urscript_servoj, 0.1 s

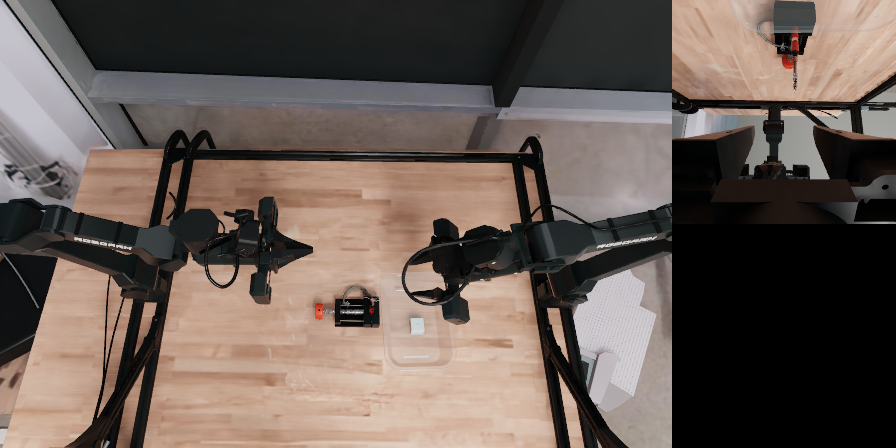R joints 8 63 47 -21 5 3, 343 33 211, 81 2 -59, -3 100 -1, 56. Camera 484 321 1057, 1 -43 -90, -100 -2 0
servoj([0.1353, 1.0990, 0.8247, -0.3609, 0.0832, 0.0604])
rq_move(75)

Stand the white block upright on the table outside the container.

servoj([0.1893, 1.2006, 0.9375, -0.6183, 0.0874, 0.1049])
rq_move(80)
